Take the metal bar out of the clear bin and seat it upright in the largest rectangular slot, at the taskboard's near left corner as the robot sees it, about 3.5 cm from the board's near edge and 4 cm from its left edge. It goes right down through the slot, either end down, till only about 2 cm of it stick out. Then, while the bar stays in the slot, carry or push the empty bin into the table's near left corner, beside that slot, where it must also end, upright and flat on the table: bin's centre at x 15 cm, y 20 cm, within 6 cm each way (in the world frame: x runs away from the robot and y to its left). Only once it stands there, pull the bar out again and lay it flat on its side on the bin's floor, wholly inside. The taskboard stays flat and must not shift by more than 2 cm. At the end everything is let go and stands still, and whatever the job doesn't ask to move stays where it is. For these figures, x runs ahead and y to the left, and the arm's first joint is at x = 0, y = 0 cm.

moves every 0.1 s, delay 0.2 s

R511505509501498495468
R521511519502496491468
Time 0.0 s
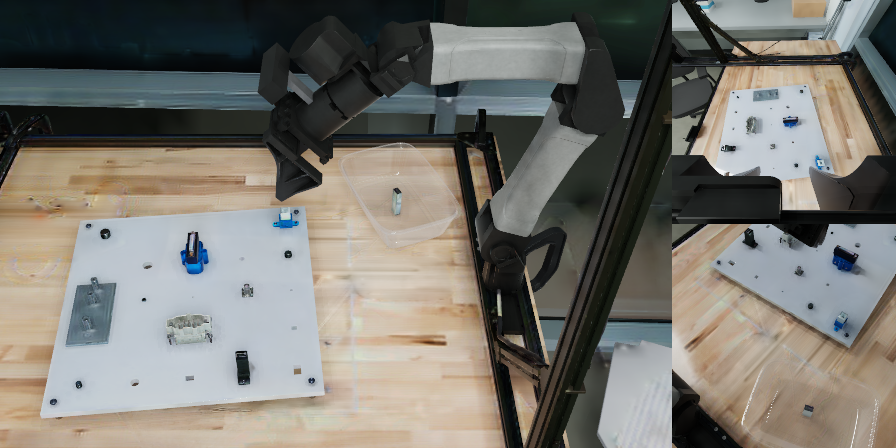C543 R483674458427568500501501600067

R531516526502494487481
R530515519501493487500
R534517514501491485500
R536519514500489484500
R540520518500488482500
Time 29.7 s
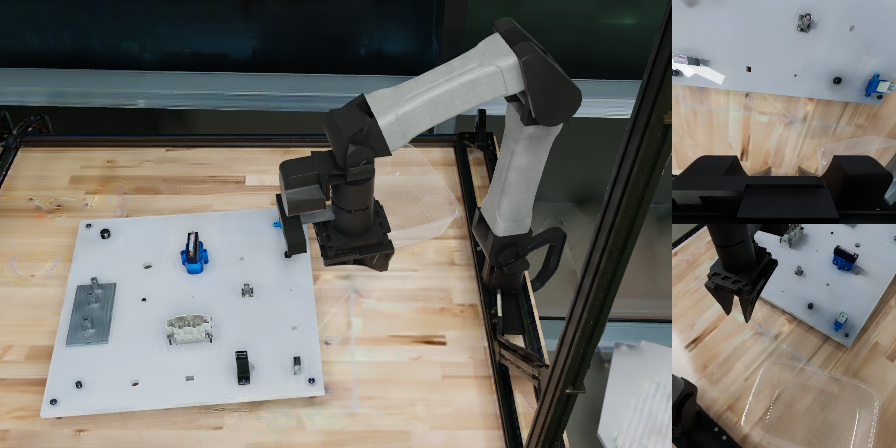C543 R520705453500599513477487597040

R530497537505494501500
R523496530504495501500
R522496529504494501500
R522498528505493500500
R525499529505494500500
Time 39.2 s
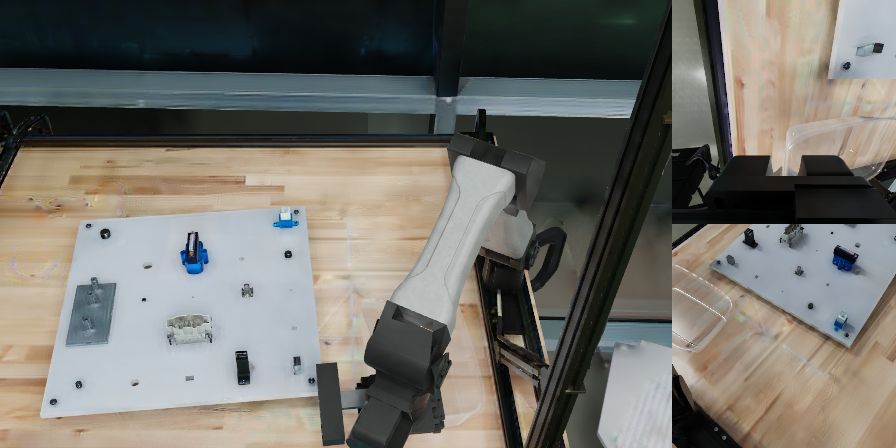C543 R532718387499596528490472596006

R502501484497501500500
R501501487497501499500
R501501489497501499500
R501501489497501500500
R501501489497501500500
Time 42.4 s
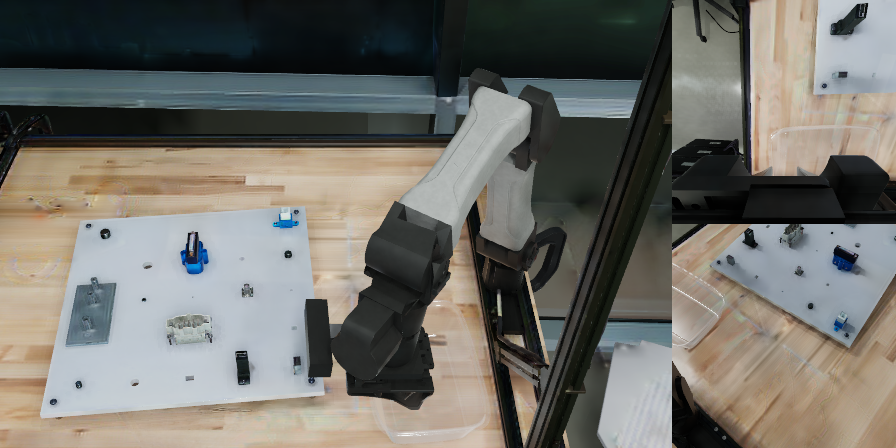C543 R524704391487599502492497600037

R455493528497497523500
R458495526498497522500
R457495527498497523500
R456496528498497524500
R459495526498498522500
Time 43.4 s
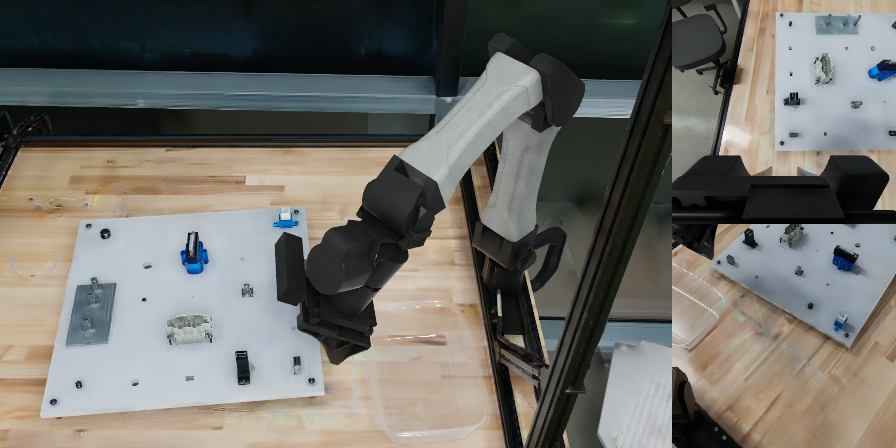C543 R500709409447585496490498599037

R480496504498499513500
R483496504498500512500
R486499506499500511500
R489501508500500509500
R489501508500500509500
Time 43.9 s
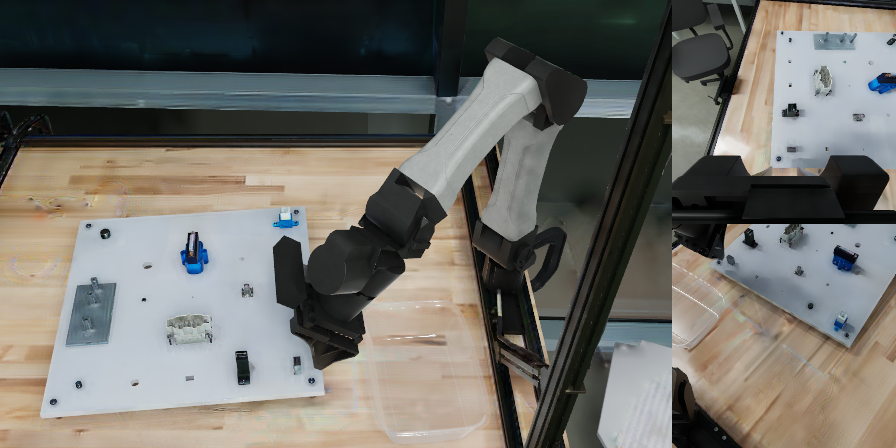C543 R495711409439579494489499599037

R488500508499501509500
R489500508499501508500
R491497507500501507500
R493495506500501506500
R495494506500500505500
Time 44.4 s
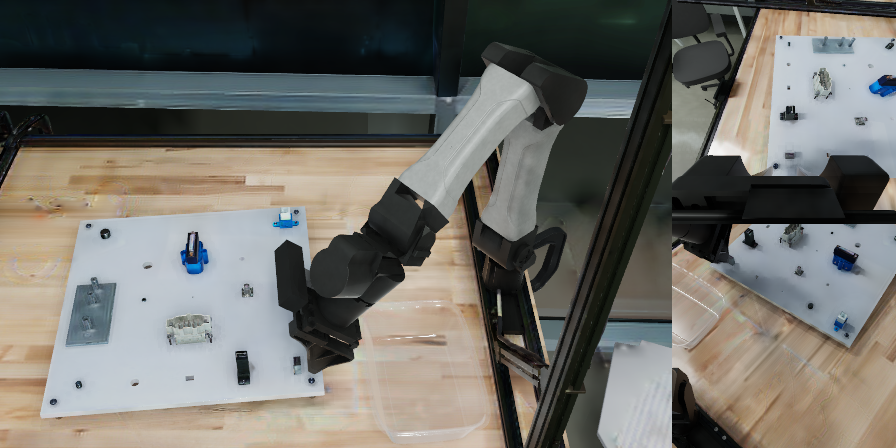C543 R493714410435575493489500599037

R497496506500500504500
R498497507501500503500
R498496507
R498496506
R498496505
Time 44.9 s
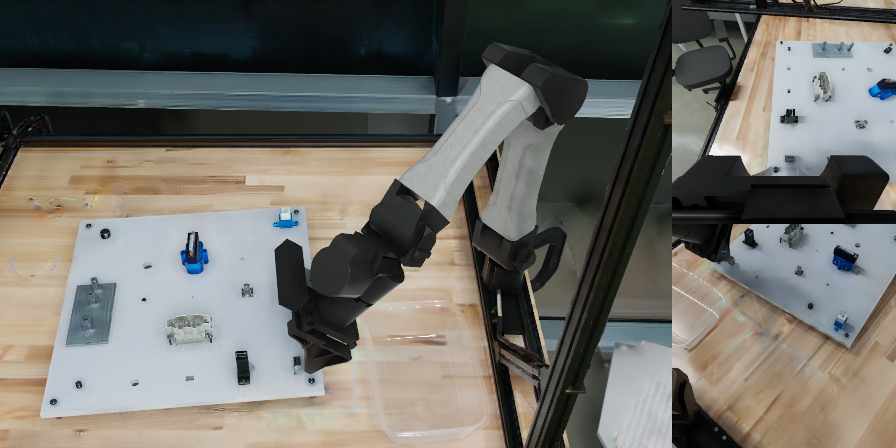C543 R492713410433574493488499599037

R499499503
hold
hold
hold
hold
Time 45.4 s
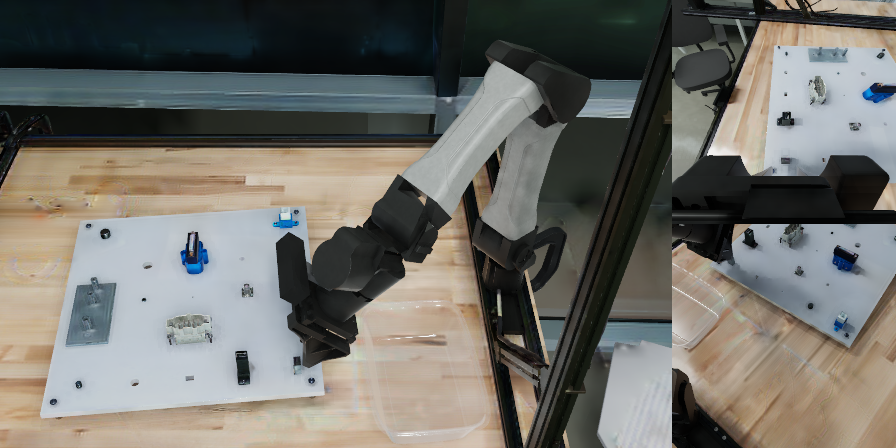C543 R492712411432573493489499599037

R497507500
R494512500
R493515500
R493517499
R495516498
R495514497
R496514497500500498500
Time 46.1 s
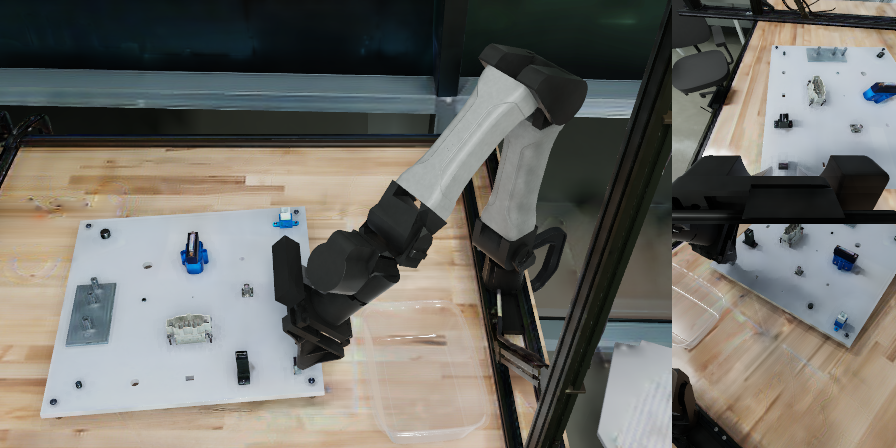C543 R489715412431572494490499599037

R496514496
R497515497
R498512497
R499509498
R500507498
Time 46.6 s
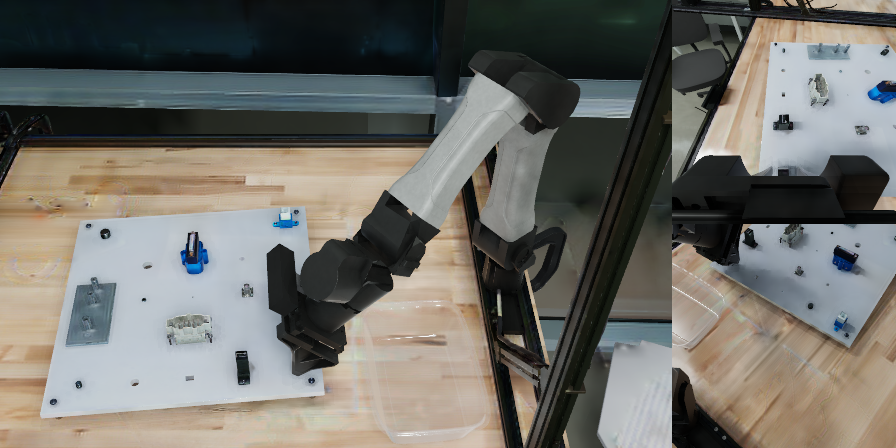C543 R488718412431572495491498600037

R501508498
R501508498
R502508498
R502507498
R501504498
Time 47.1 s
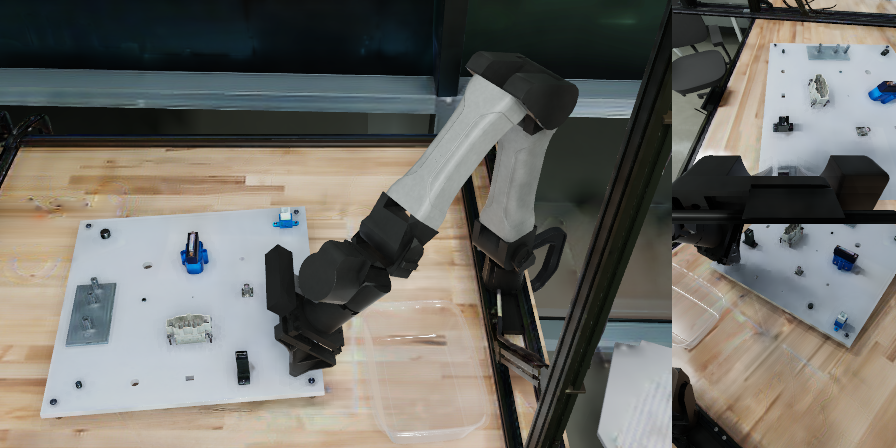C543 R487719412431572495491498600037

R501502498
hold
hold
hold
R500500500499500500495
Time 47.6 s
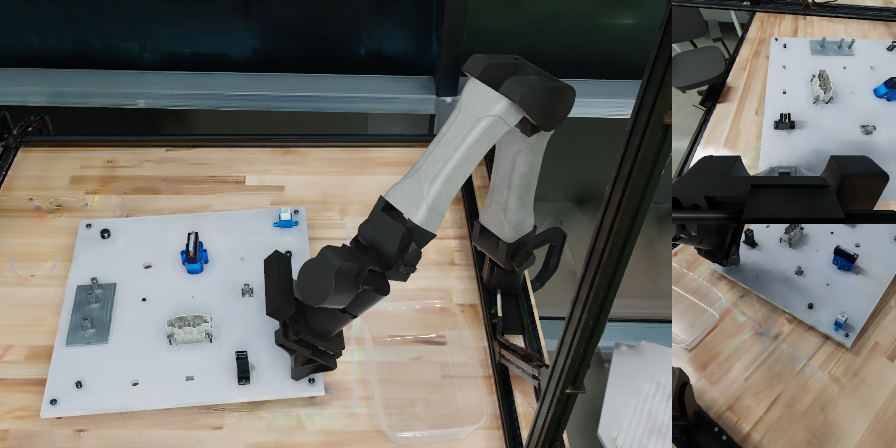C543 R488720411432573494490498599037

R500500500499500500495
R500500500500500501493
R500500500500500501493
R500500501500500501495
R500499501500500500493
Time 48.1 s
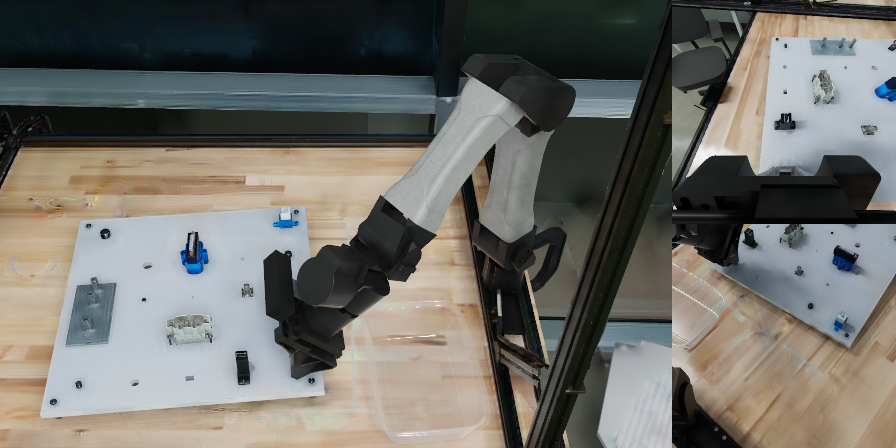C543 R488720411432573494490499599021

R500499501500500500493
R500499500500500500493
R500499501500500500494
R500499501500500500495
R500499500500500500495
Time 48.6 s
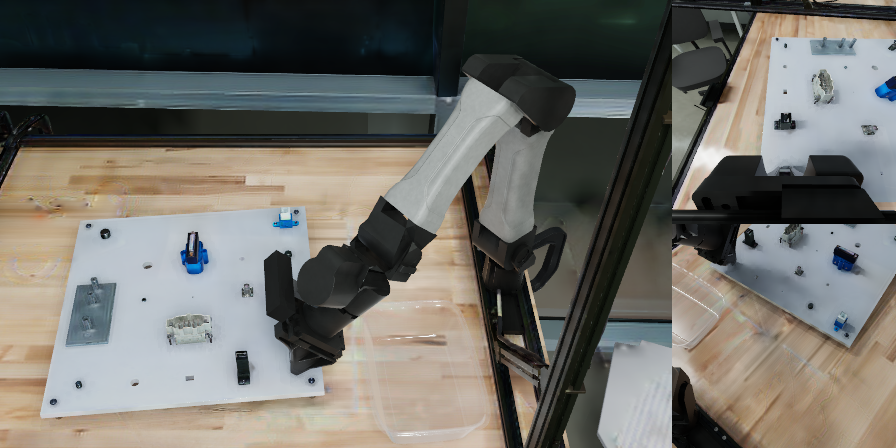C543 R488720411432573493490499599014

R497493499500500500507
R494487498
R494478498
R494469498
R498463498501497500500
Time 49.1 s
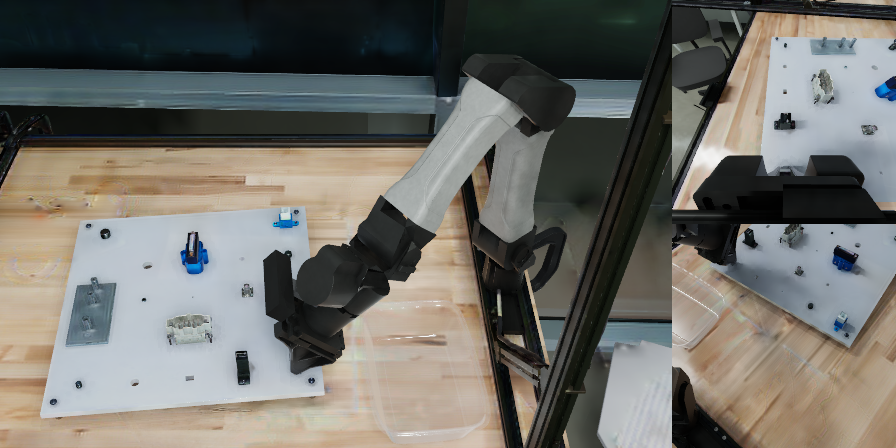C543 R487719411433574494490499599014

R501457499502495499500
R508454499504489496500
R514455500506485492500
R525466501509481488500
R534476502510478486500
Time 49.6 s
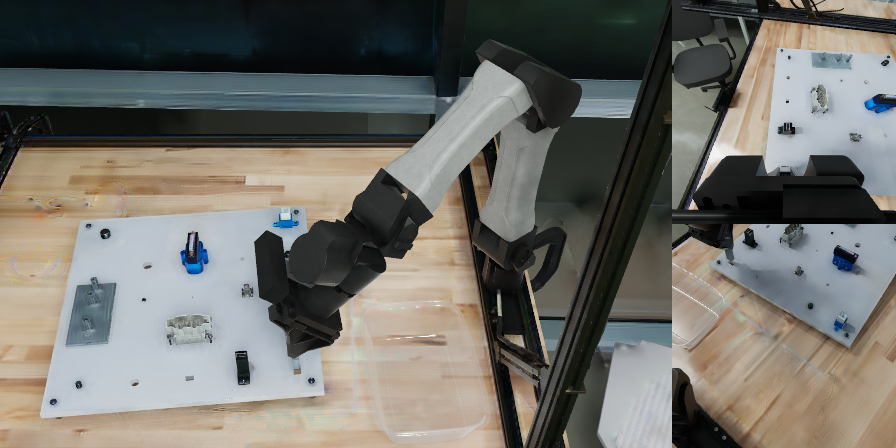C543 R487706410436576491482497598014

R544488502512477484500
R549495501512477484500
R551496496511476485500
R550494494510476486500
R548491495509476487500
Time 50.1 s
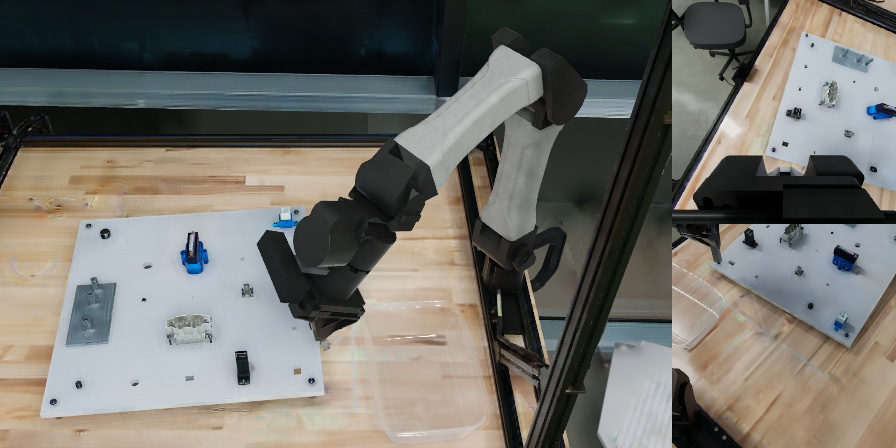C543 R500703411453587488457489590014

R546490496508477487500
R545490496508477487500
R545491496508478487500
R542496497509477487500
R539502498509477487500
